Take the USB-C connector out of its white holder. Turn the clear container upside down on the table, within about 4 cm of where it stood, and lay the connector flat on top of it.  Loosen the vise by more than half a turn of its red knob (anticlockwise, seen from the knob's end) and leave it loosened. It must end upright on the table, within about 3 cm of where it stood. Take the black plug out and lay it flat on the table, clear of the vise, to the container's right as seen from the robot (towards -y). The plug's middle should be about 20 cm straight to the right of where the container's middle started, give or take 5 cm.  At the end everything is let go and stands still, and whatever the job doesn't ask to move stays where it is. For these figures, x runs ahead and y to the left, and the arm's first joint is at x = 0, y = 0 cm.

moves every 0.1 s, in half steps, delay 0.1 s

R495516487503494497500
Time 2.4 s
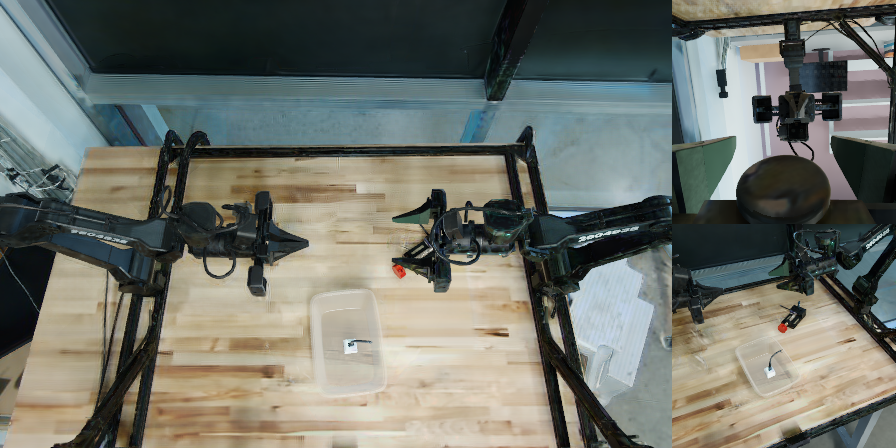C565 R523692328401513507493498400080

R488532477506486493500
R480554463509474485490
R478566453513466479490
R477570449515456474480
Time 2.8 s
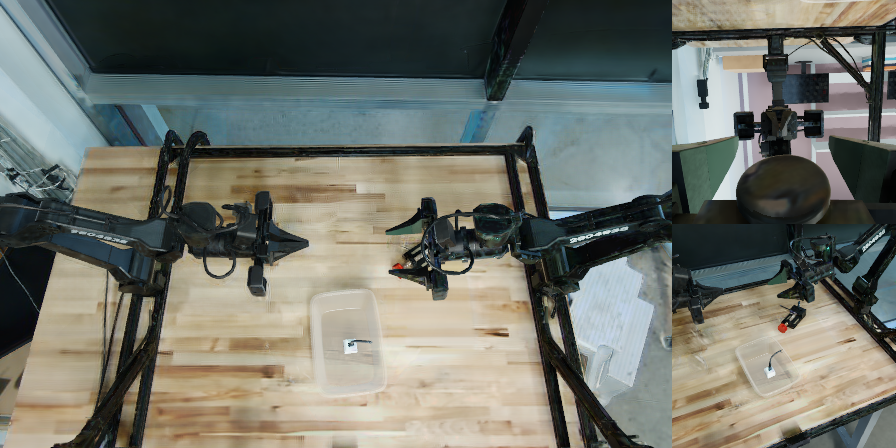C565 R521699322402520495506502400074

R477570449518452471485
R477570449520448470477
R478570446520446470485
R477572449518446471481
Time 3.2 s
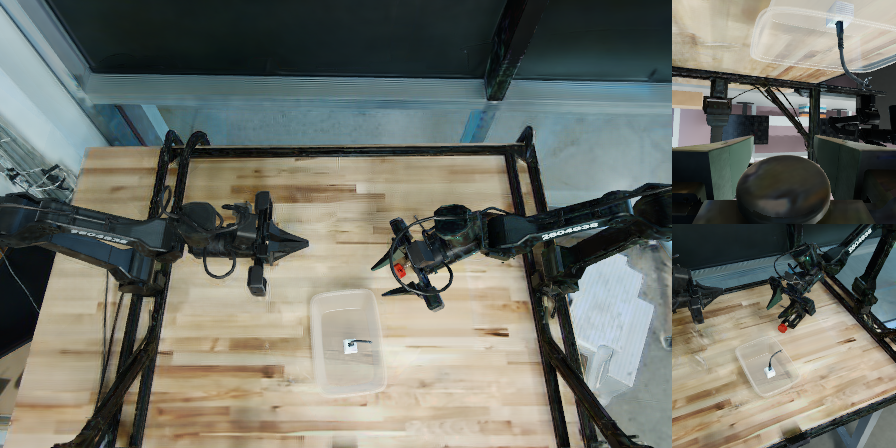C565 R518714312415541466540508409047

R478572448518448471488
R478572448517452473493
R478570448516456476500
R481560460512468482500
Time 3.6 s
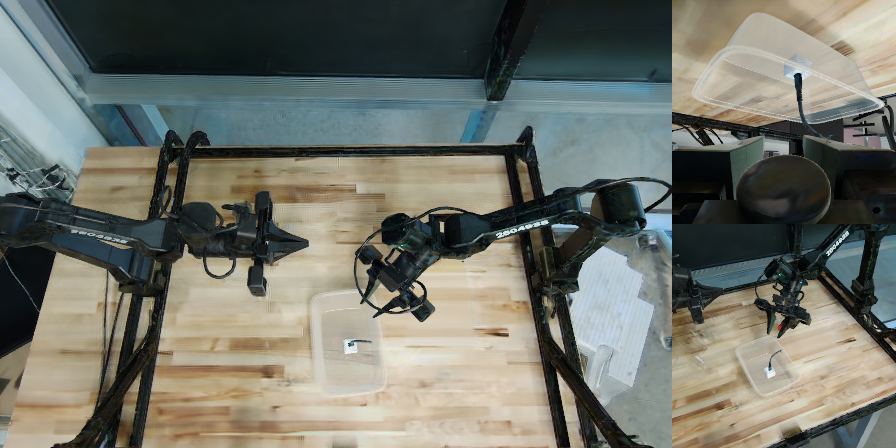C565 R515728302441560446570506429032

R486550467508478488500
R492526482504490494500
R497508493
hold
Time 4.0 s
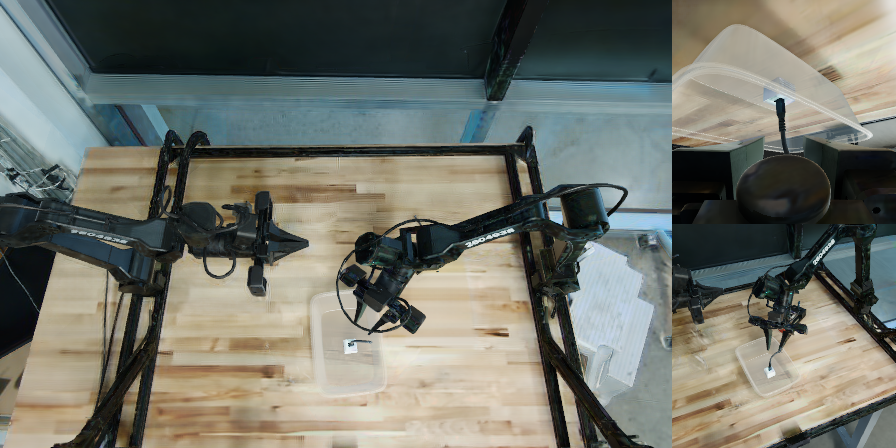C565 R514736296453566442580503439032

hold
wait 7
R492510492
R483518485
R478524479
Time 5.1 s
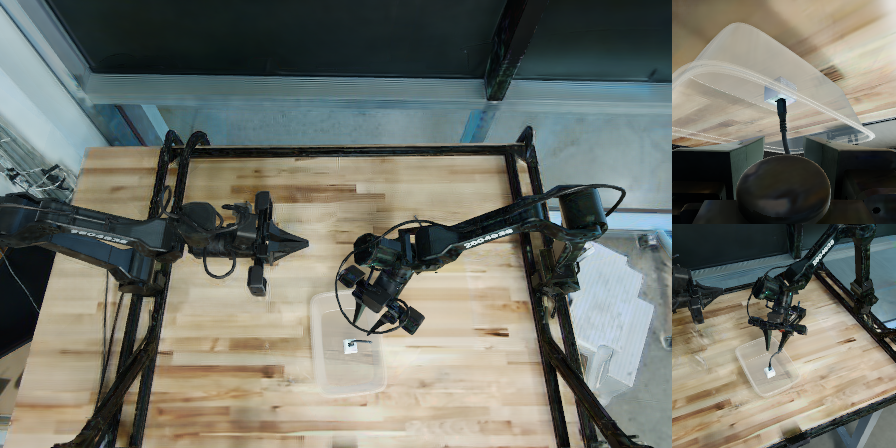C565 R512737296453567442580503440032

R479528476
R481526475
R482522477
R490514487500500500467
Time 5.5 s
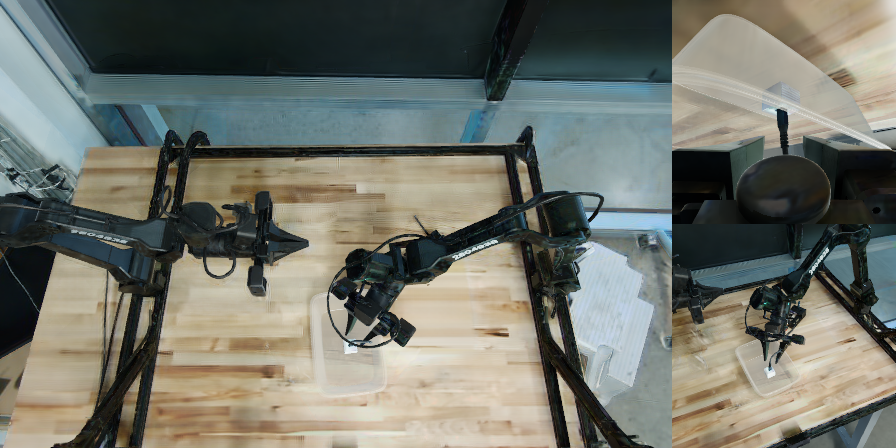C565 R509743291453567442580503440032

R497506497500500500467
R500500500500500500480
R501500502500500500493
R501502502500500500493
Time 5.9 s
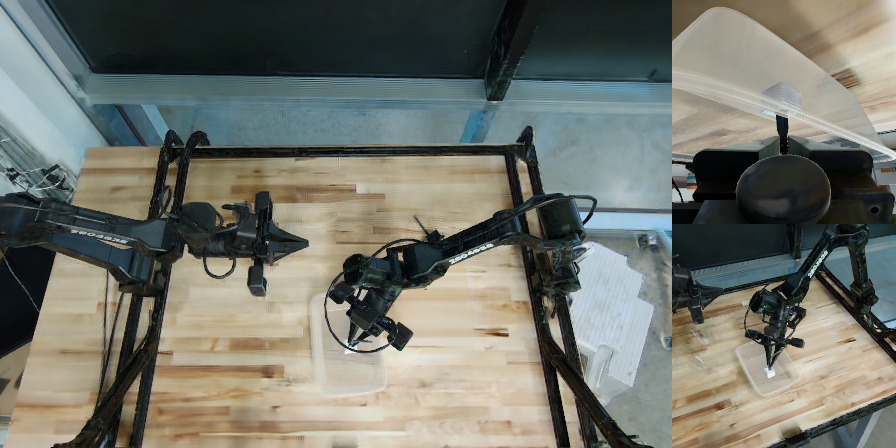C565 R508744290453567442580503440007

R501502502500500500493
R500502500
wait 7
R502482499
R503462497
R505454496498506494493
R505454496495512489493
R513458490490526476493
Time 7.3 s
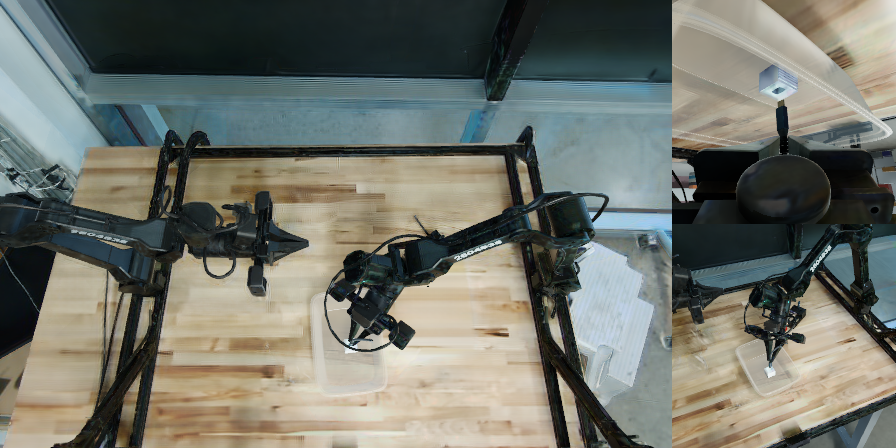C565 R508737289454567442578501438007

R524460486488536466493
R540466477484550452493
R553474471481558445493
R568482465478566438493
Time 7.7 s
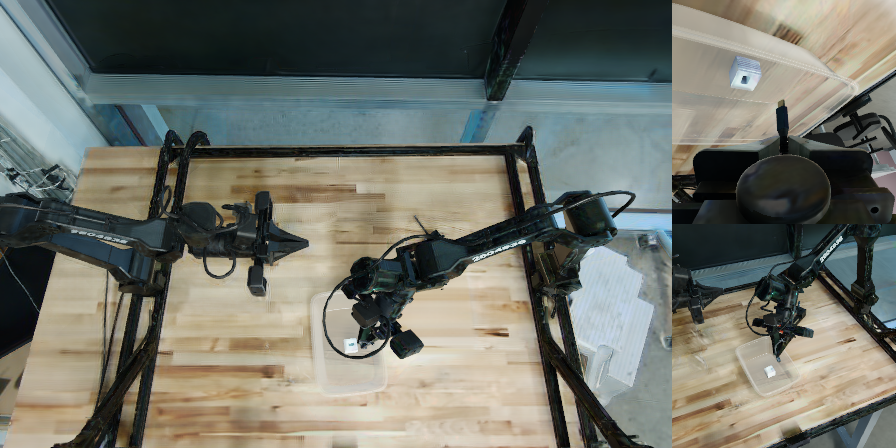C565 R513729285458575450555477420007

R574492460477570434493
R578502459478572431493
R582508457478572431493
R582518457479570433493
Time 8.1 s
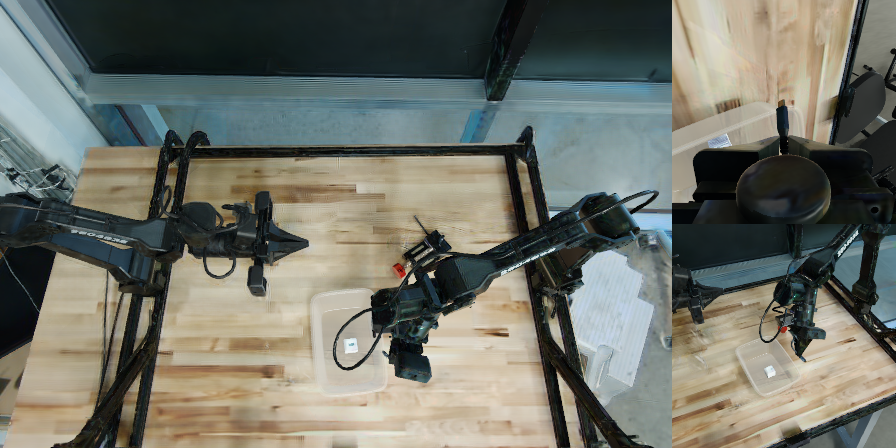C565 R523728279470585456503455411007

R582524457477570434493
R579534456476572432493
R579540456478570431493
R571548462479568433493
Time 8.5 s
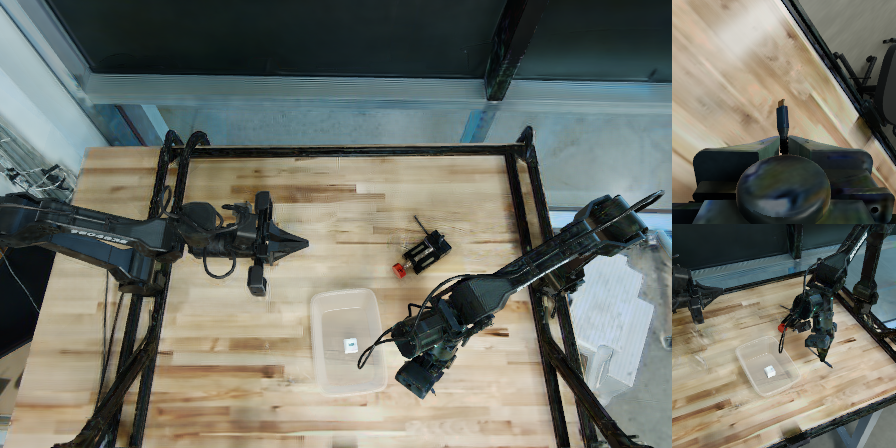C565 R540734271491588454434460437007

R563550465481564439493
R545550473483554449493
R535550481486544456493
R520544490490530470493
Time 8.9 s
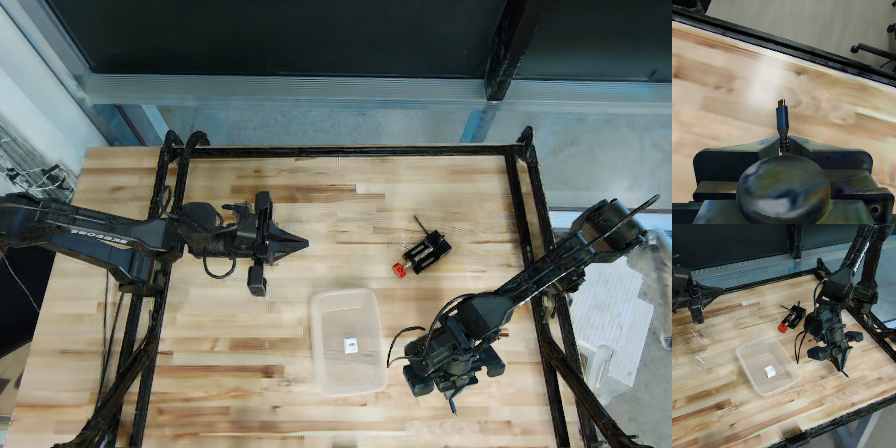C565 R551745266504583445404489475007

R511540495493522479493
R502538499495512489493
R500538500
R500524500500500500523
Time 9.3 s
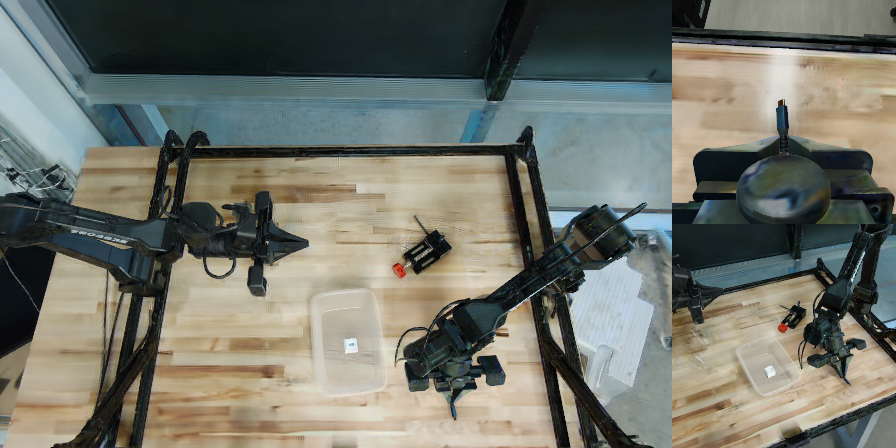C565 R553754265507580441401500489007

R500506500501500502523
R499500498500500500518
hold
hold
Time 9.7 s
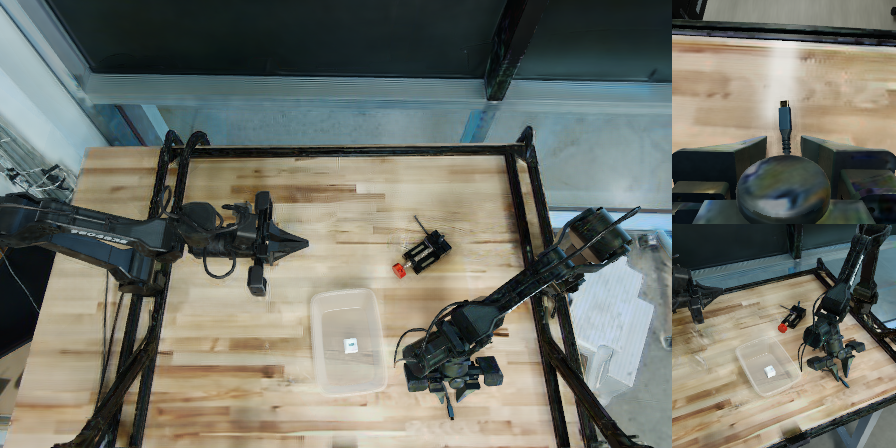C565 R553756265507580441401500488029

hold
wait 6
R500474504
R501452508
R491430519497498503500
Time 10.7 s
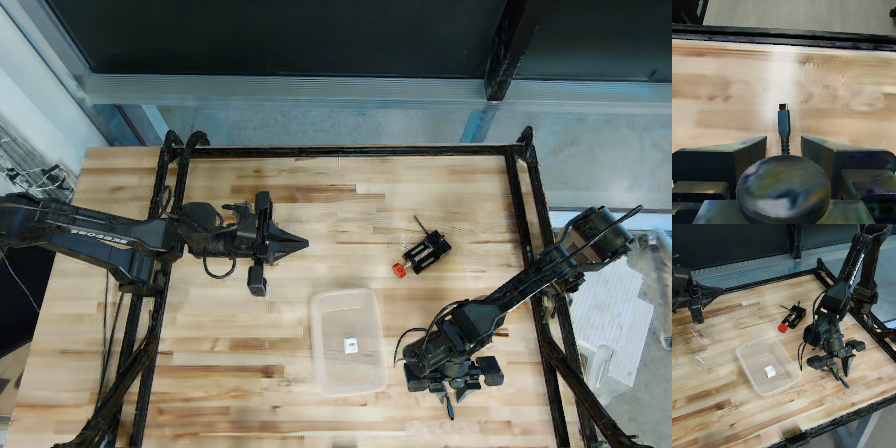C565 R553753266507580441401500488029

R490426532497496503500
R462428559489494511500
R444438584486492512500
R428456602483494516505
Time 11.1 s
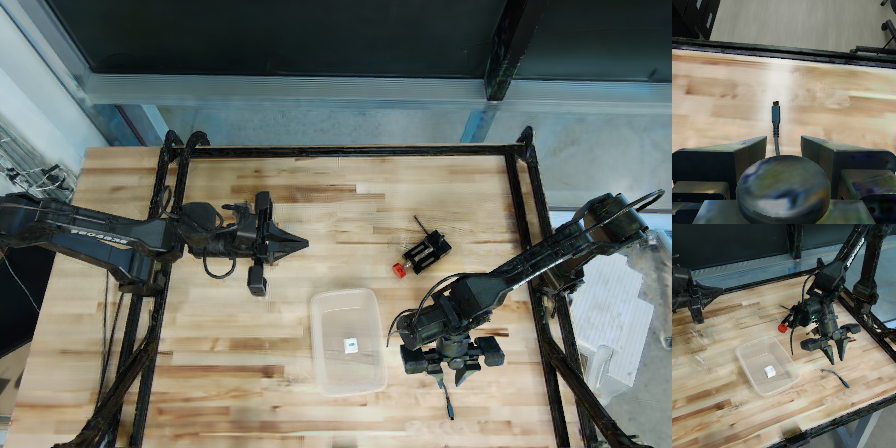C565 R548738274506577437401495486029

R426472603483496516505
R422490604484500518500
R421498607484500520500
R425512601487502516500
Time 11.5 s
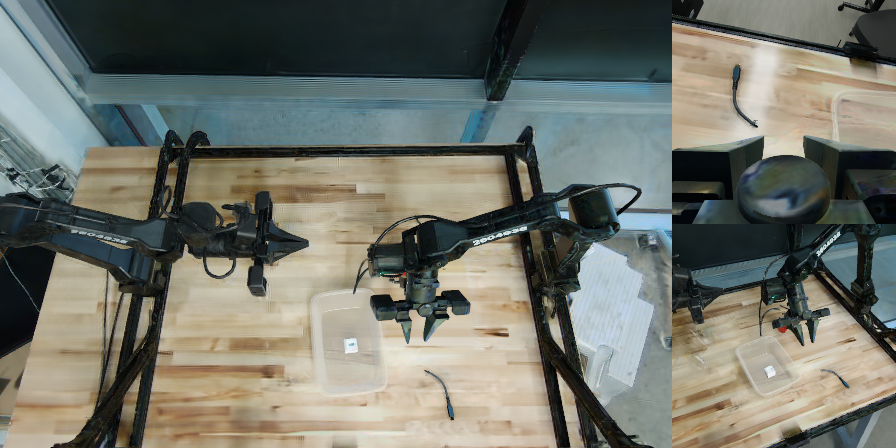C565 R532733294498569427403482486033

R429520595491502515500
R448524572495502509500
R458522556497502508500
R479512528
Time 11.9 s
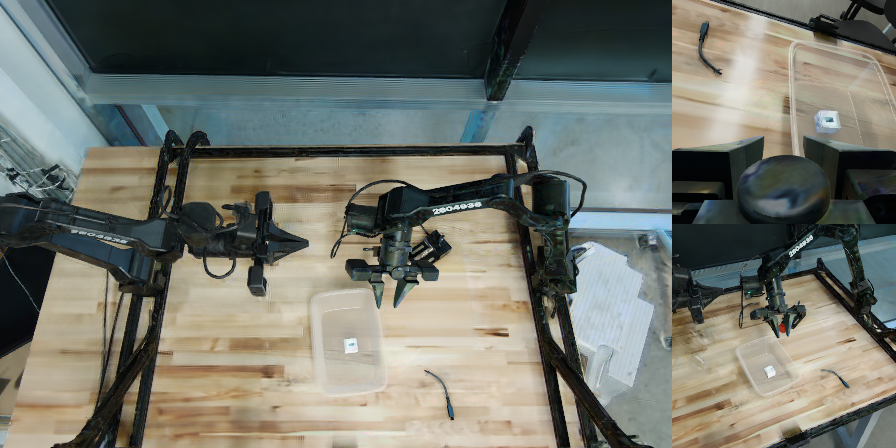C565 R520736311491563423405472488033

R493504509
hold
hold
hold
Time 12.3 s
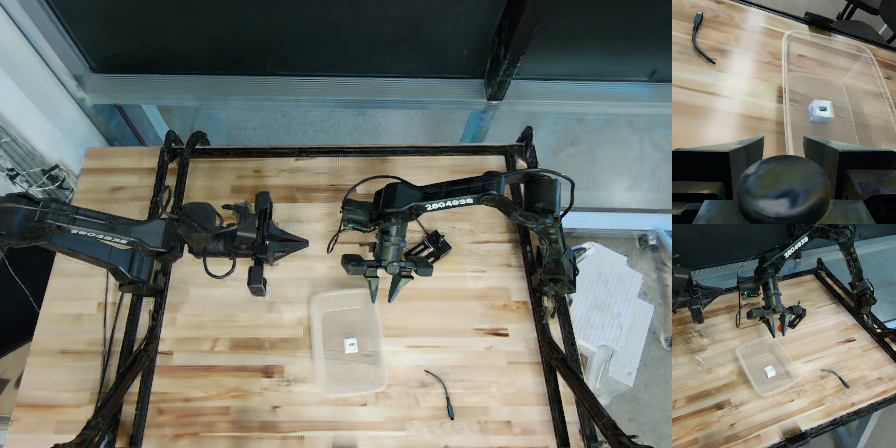C565 R518737313490563423405471489033

hold
R494514485
R491532469
R492540460
R494538464
R498520479500500500466
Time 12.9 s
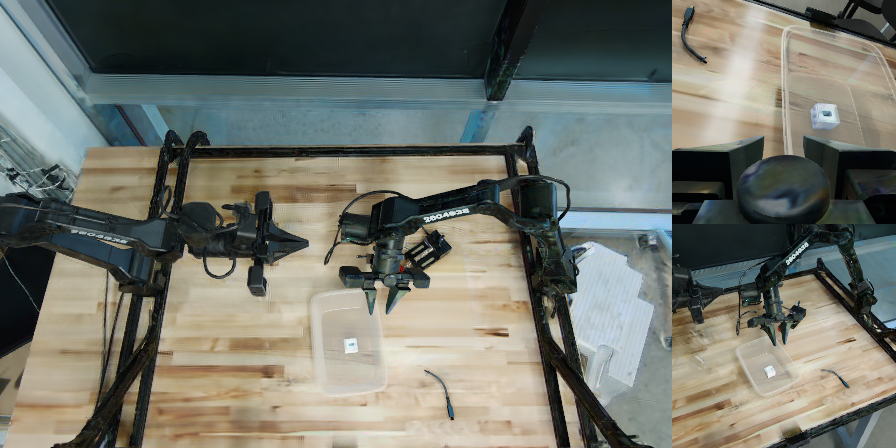C565 R517742309490563423405471489033

R501508493500500500466
R500502500500500500479
R500500500500500500494
R501502502501500497494
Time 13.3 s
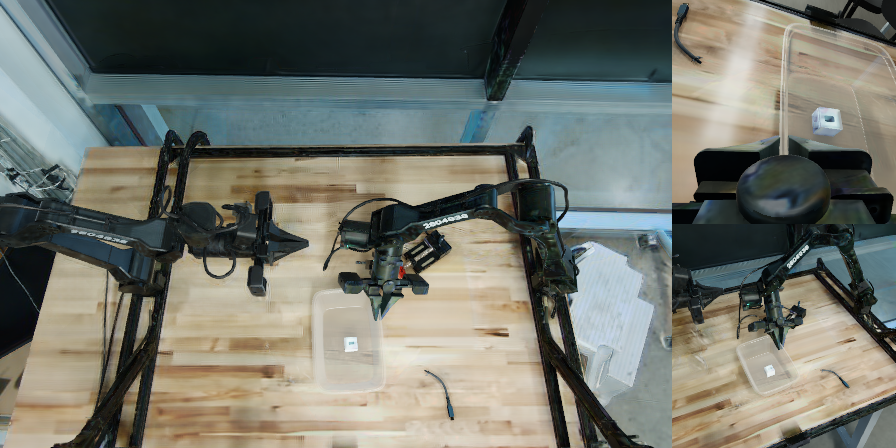C565 R516745306489563423405471489007

R502502499499500498494
hold
hold
hold
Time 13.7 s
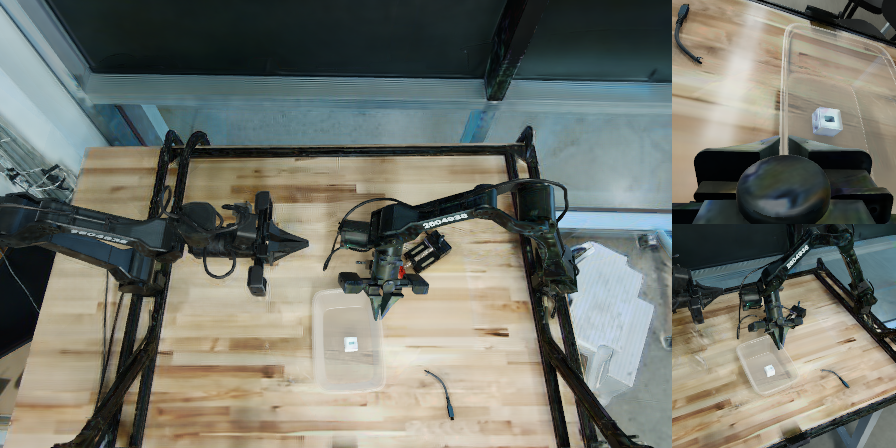C565 R516745306490563423405471489006

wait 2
R501482502503498503494
R501462502506498504494
R497448503520494518494
R493440503532490530494
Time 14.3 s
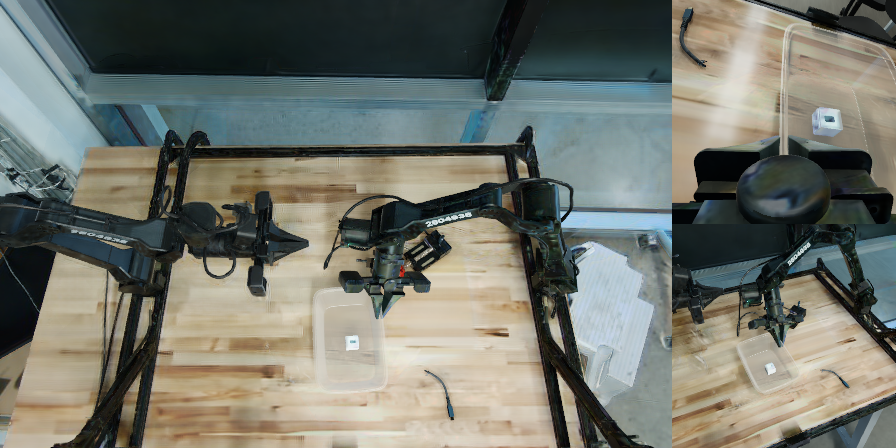C565 R517741306490566425405470487006

R491440504542486539494
R490440506546484544494
R486442508550482548494
R487448510552484546494
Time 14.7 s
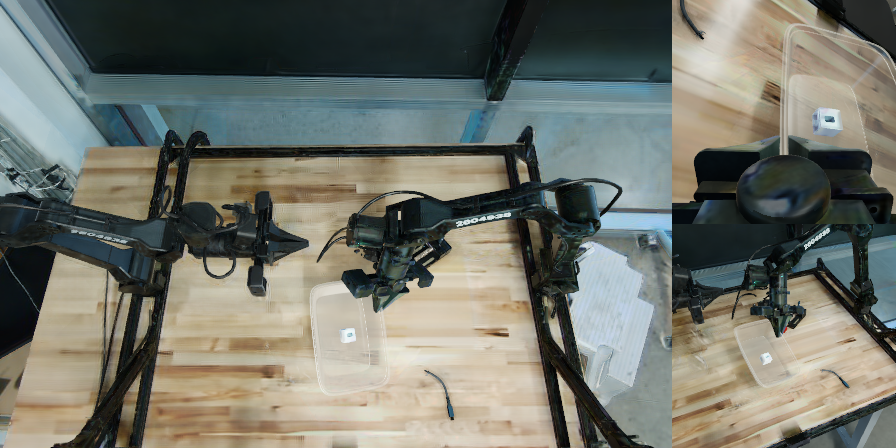C565 R515729307477581445418454466006

R486456508552484546494
R483460511550484546494
R485466511550484546494
R484470509552484546494
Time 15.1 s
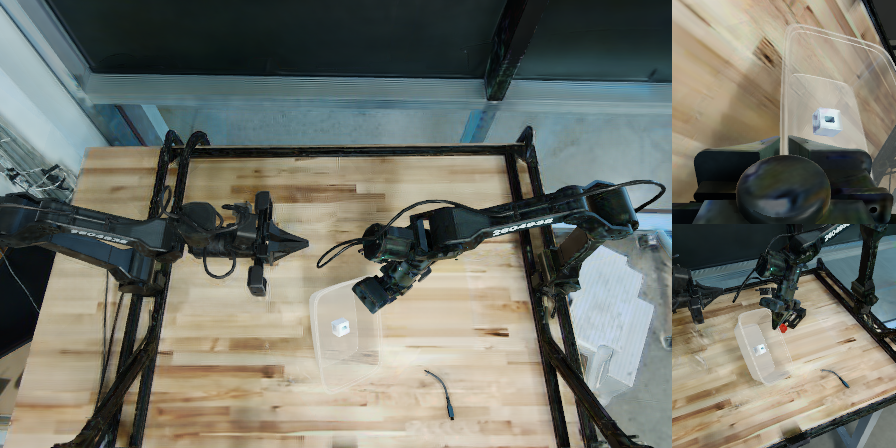C565 R513720308456585471440448438006

R485476511552484546494
R484480509552484546494
R484486509549484545494
R486488508550482546494
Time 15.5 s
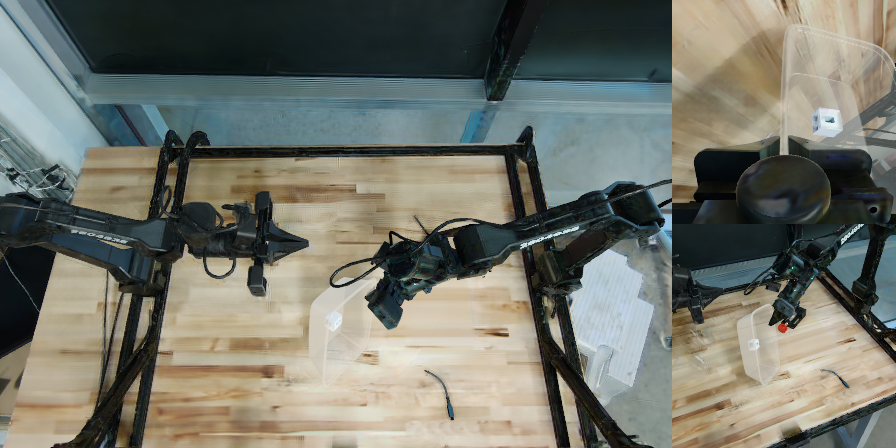C565 R511717309434574493465460415006

R487494510552484546494
R486500508552484546494
R487506505552484546494
R487508505550484546494
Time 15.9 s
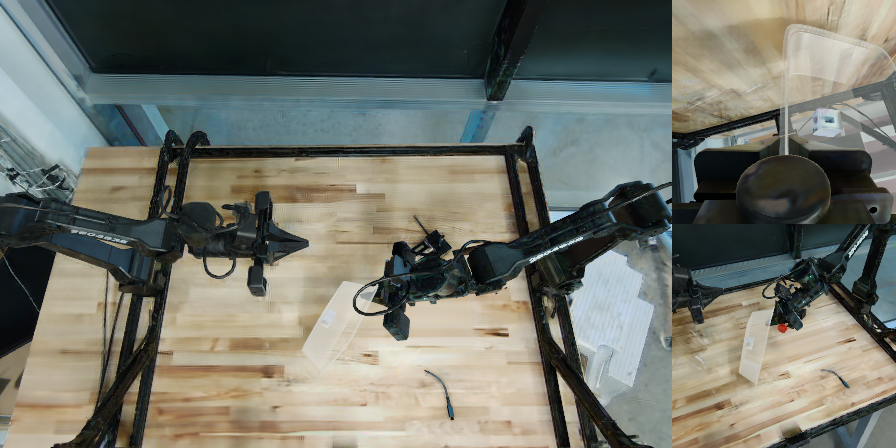C565 R509717310414550505486486402006

R491512504546484544494
R493516505542486539494
R496516502532490530494
R496514502524494522494
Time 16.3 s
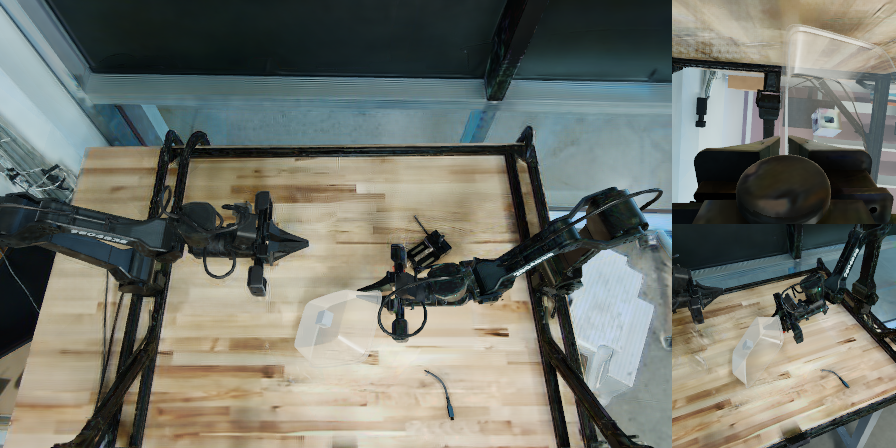C565 R507722310403523506498515401007

R497520499511496511494
R500526500
R500514500
hold
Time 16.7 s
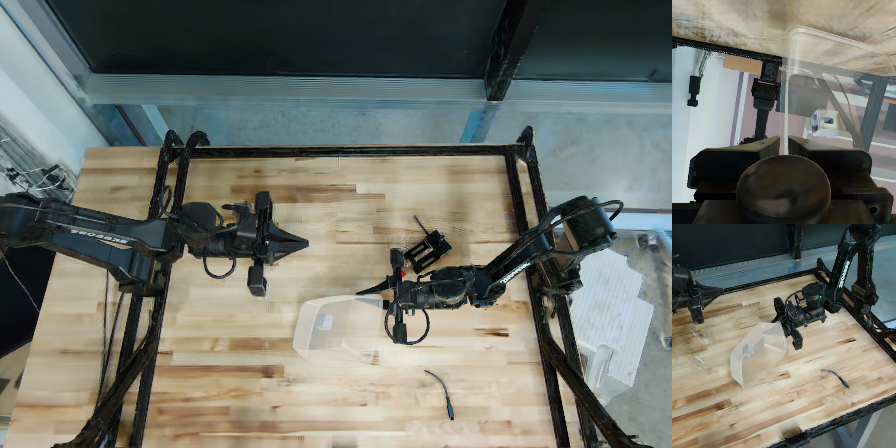C565 R507726310401515504499522403007

hold
hold
R497498499500500500539
R498500501500500500539
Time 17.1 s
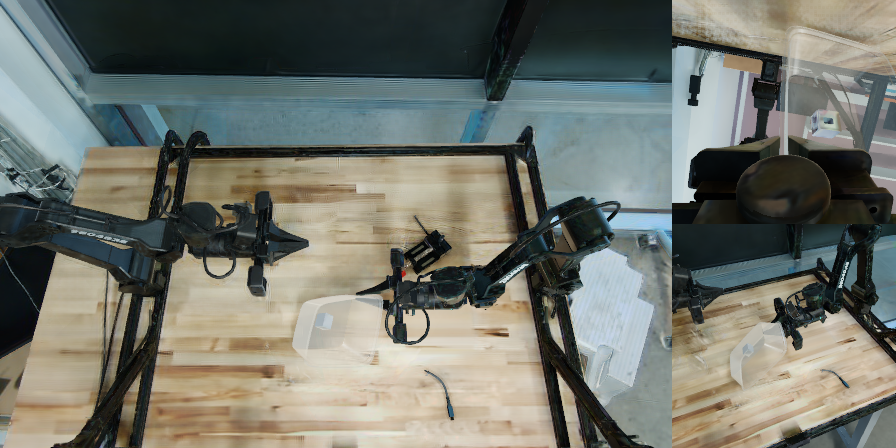C565 R507726310401515504499522402010

R500500500500500500530
R499498498501500502510
hold
hold
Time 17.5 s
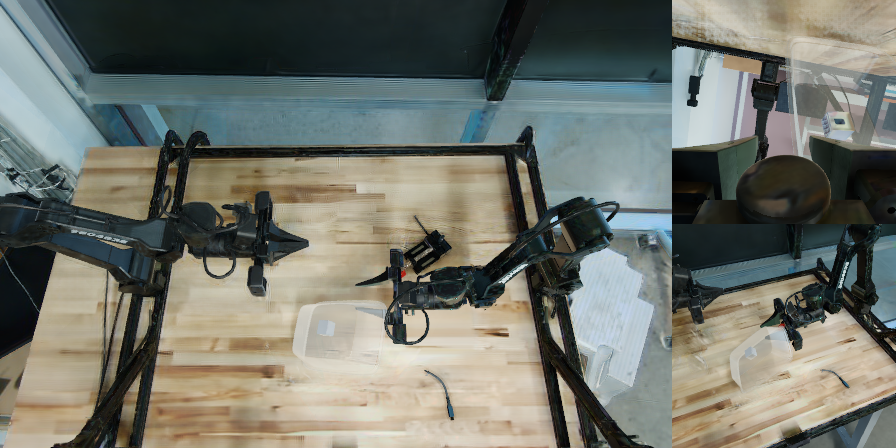C565 R507727310401515504499522402043

hold
R512512497497500499500
R526528494497500497500
R531536491496500495500
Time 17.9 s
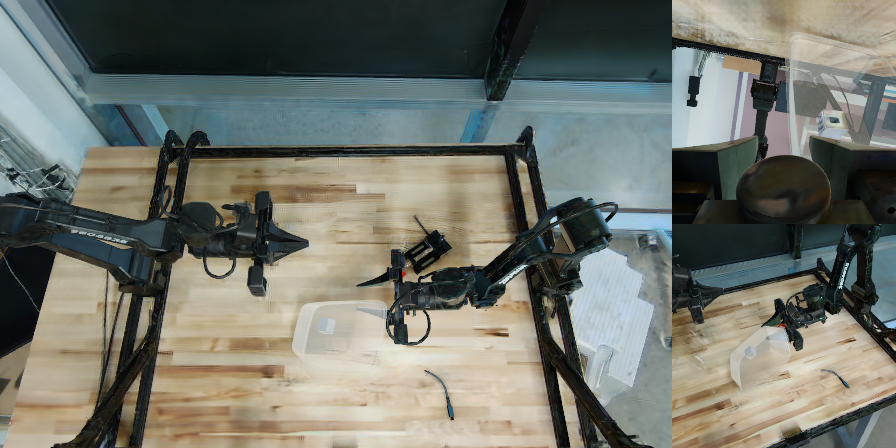C565 R509728309401516504499522402043

R532534493495502498500
R532536493494500496500
R531536491496500495500
R527538493494500492500
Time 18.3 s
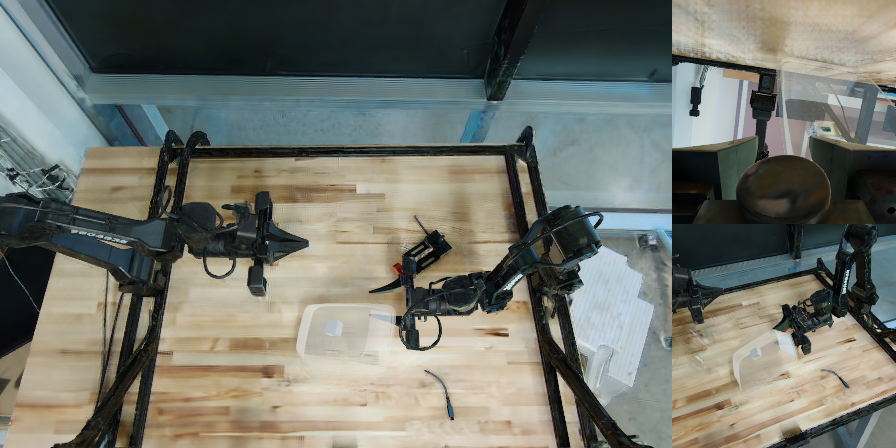C565 R515735308402518504499518402043

R525540492492502490500
R524542494490502487500
R526544494490502487500
R527542493489502485500
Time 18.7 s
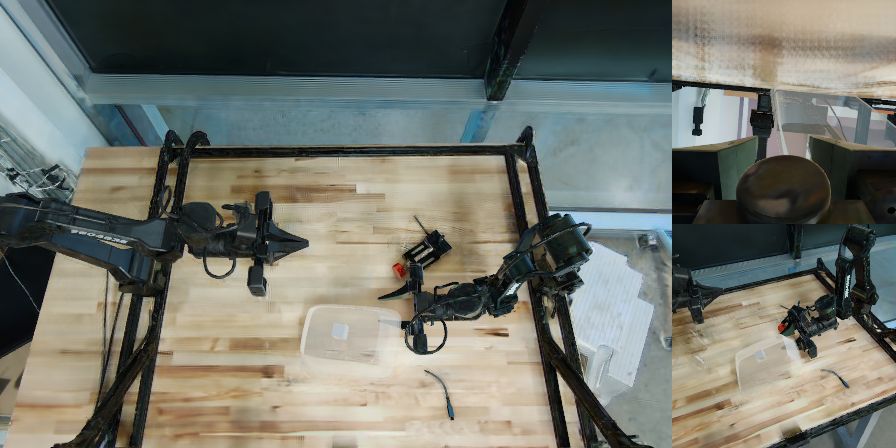C565 R520742307403526504499513401043

R530540494489502485500
R532536498489502485500
R535534496489502485500
R540528498494502485500
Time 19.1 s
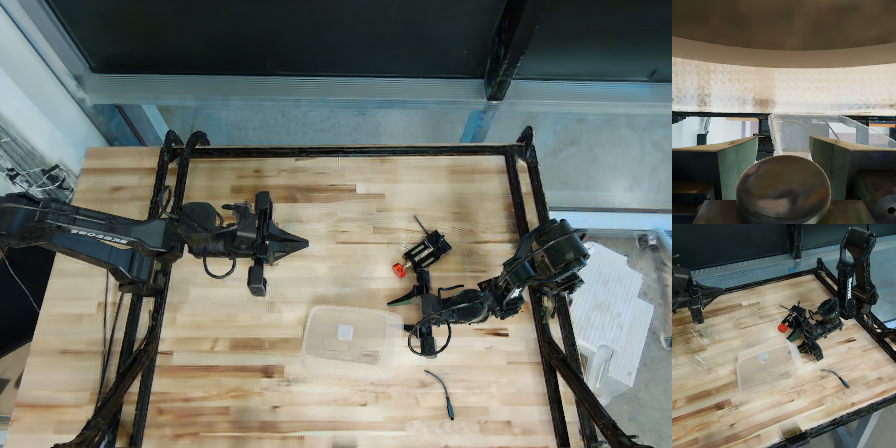C565 R526750306407536503499506400043

R544520497496502486500
R542510498499502492500
R542508498500500494500
R539502501
